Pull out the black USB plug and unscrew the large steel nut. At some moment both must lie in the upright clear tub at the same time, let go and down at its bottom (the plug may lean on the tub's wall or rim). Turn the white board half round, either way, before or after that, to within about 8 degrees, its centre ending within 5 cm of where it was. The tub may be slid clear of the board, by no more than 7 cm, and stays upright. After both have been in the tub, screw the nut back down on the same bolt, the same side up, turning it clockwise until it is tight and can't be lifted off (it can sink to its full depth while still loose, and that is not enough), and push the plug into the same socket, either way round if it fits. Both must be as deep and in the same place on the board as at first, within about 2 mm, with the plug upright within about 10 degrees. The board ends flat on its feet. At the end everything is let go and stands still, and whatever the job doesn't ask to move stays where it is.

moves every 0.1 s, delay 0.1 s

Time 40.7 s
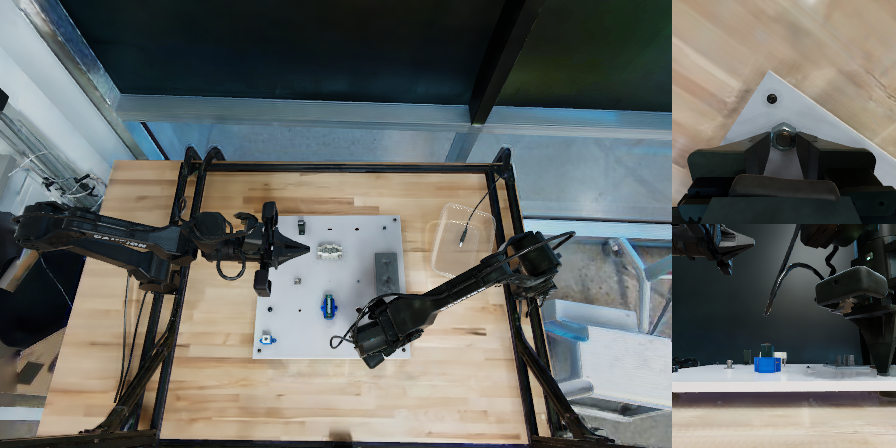C565 R533755289500600501423501436023

R500498500500490501490
R499497500
R499494499
R499493500
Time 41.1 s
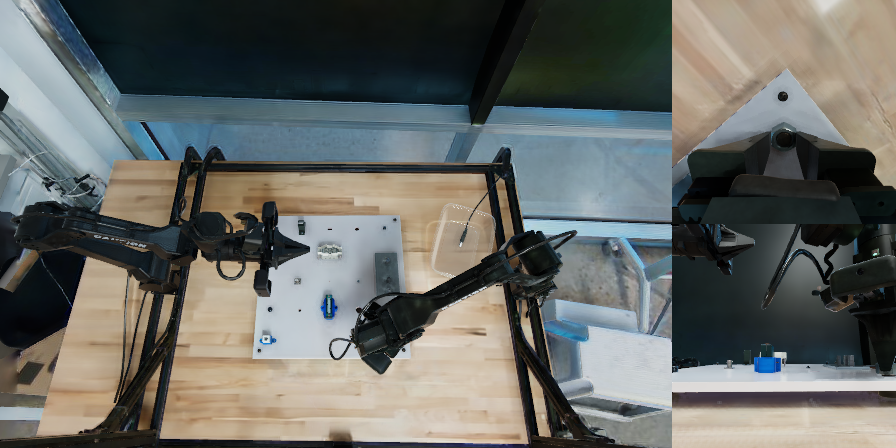C565 R533754289500600500435500424023

R499492500
R499492500
R499492500
R499495499
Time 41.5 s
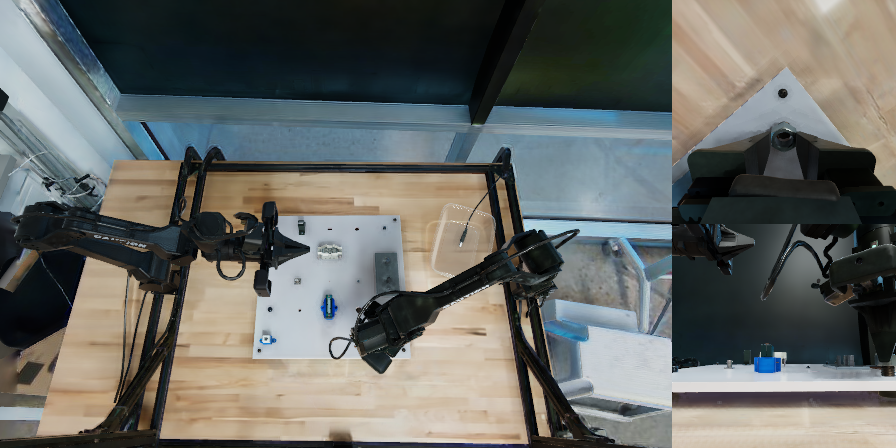C565 R533751289500600500435500424023

R499498499
hold
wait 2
R508488510500508500490
R518476520500516500490
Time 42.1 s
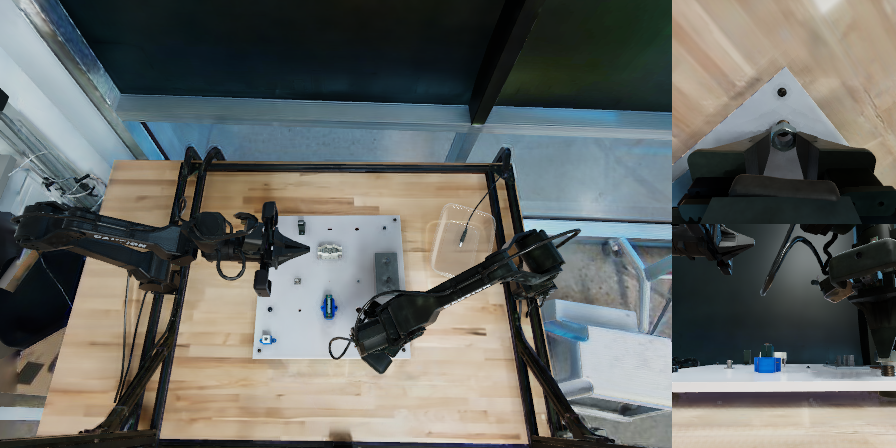C565 R533750289499600500434500424023

R523478526500520500490
R525486527500519500490
R515494516500512500490
R515497517500512500490
